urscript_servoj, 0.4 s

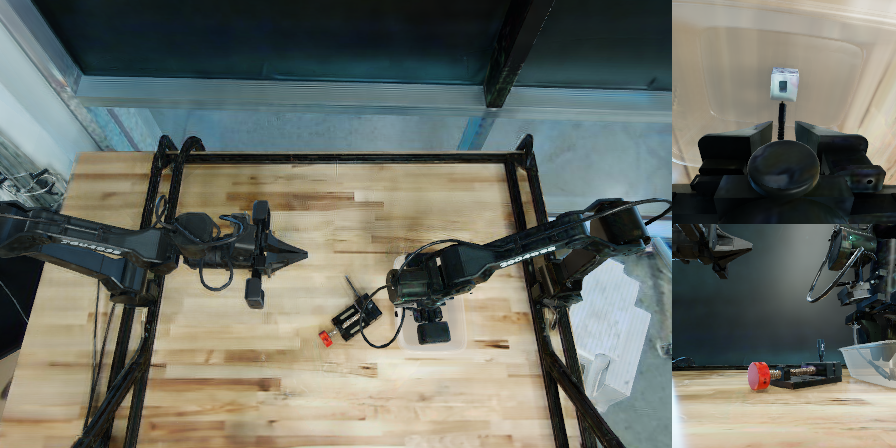R joints 7 94 57 -44 1 1, 304 38 47, 16 1 -99, -11 99 0, 23. Camera 479 304 1027, 0 -43 -90, -100 0 0
servoj([0.1309, 1.6485, 0.9916, -0.7613, 0.0147, 0.0231])
rq_move(181)

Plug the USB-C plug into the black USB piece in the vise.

servoj([0.1297, 1.6827, 0.9606, -0.7001, 0.0146, 0.0287])
rq_move(178)
